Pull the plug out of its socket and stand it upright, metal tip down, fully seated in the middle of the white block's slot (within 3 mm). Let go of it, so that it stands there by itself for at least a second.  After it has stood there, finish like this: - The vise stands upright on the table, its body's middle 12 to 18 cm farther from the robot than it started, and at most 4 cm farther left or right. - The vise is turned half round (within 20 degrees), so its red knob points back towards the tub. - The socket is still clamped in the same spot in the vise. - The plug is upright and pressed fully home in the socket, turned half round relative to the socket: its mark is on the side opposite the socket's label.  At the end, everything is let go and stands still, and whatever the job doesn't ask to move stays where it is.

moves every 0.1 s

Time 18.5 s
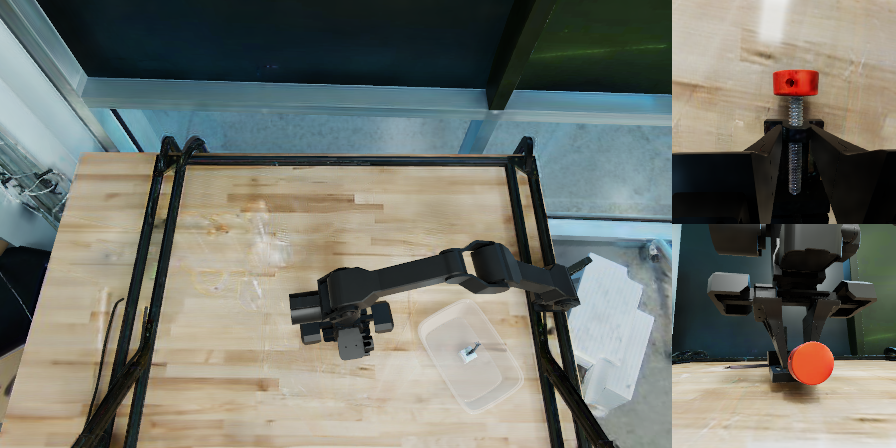C564 R507755304504599486403501477020

R502499501501480501490
R501498501501480501490
R501499501501480500490
R500498500501480501490
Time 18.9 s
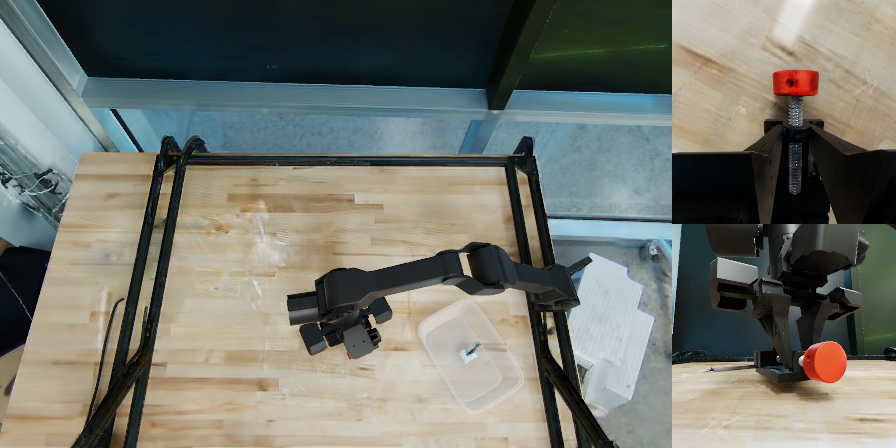C564 R508755304508599487413501451020

R501499500501480501490
R502499501501480500490
R501499501501480500490
R501499501501480501490
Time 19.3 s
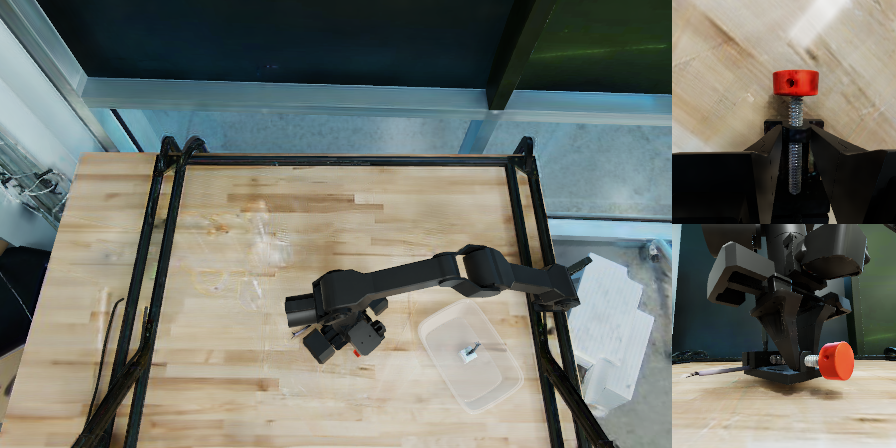C564 R509755305511599490429501429020

R500498500501480501490
R501498500501480501490
R501499500501480501490
R501498500501480501490
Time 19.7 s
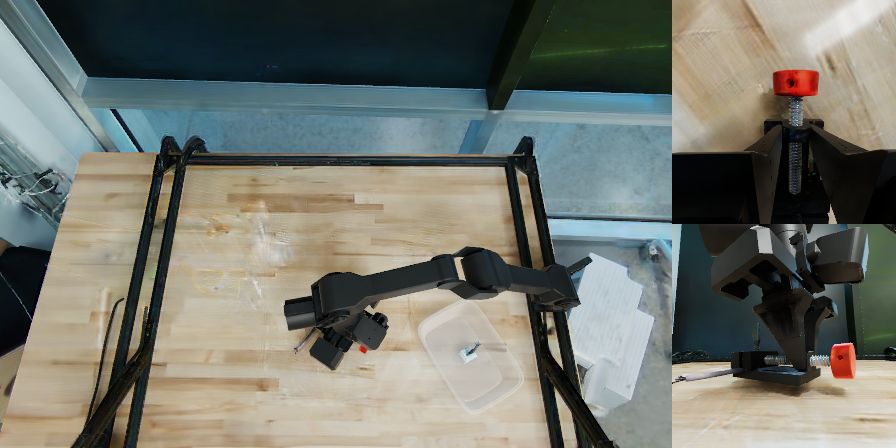C564 R509755305512599493451500413020

R501498500501480501490
R501499501501480500490
R501499501501480500490
R500501501500484501490
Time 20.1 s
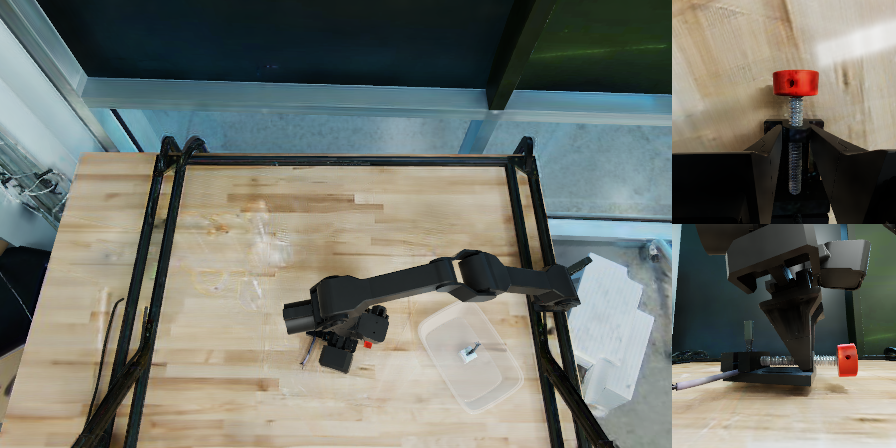C564 R511755305514599497477500403020

R500502501500487501490
R500503500500489501490
R500503499501494500490
R500503499
